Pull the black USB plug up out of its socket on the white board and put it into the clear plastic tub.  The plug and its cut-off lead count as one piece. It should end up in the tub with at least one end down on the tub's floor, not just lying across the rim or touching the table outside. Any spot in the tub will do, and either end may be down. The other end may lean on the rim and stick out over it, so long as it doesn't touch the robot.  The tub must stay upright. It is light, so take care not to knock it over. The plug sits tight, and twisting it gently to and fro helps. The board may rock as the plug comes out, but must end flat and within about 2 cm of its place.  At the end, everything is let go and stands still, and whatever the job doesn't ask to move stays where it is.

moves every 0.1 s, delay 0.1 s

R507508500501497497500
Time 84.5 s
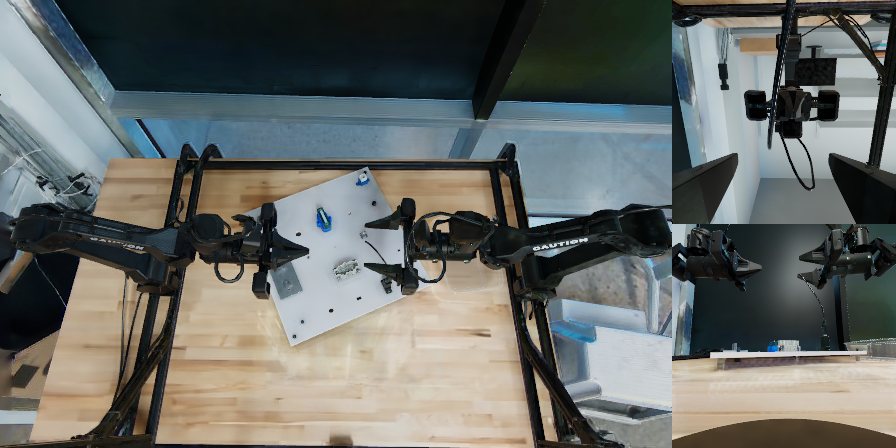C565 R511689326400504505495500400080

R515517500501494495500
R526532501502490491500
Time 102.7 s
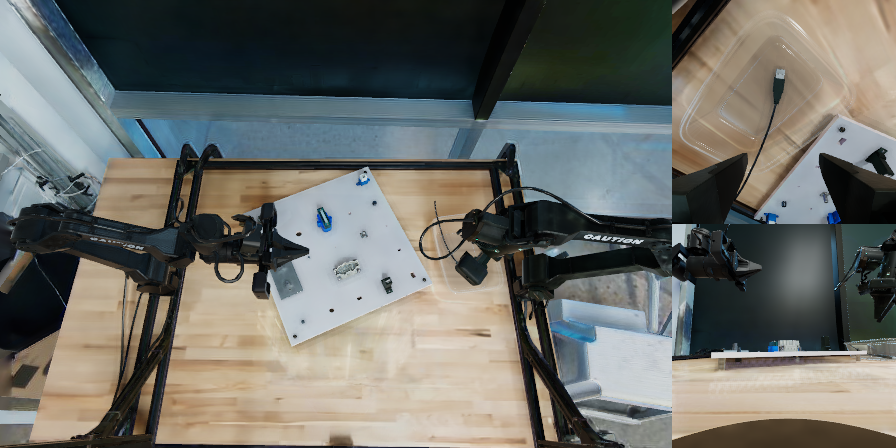C565 R575728338480596519435501424063

hold
hold
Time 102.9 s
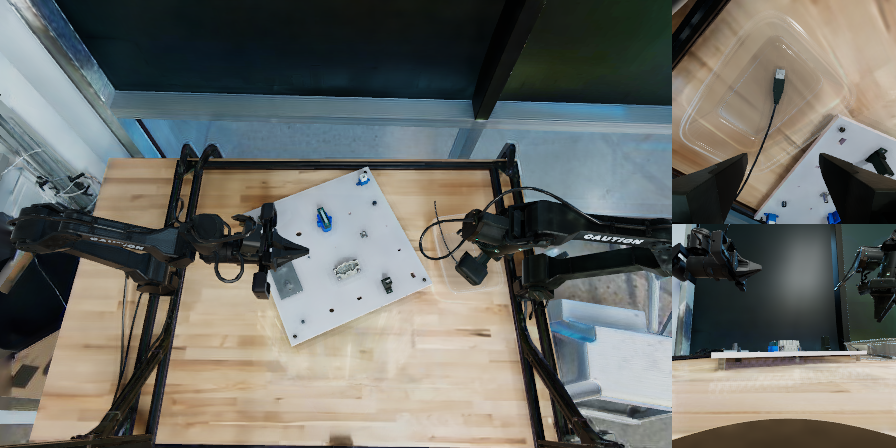C565 R575728338480596519435501424063

done
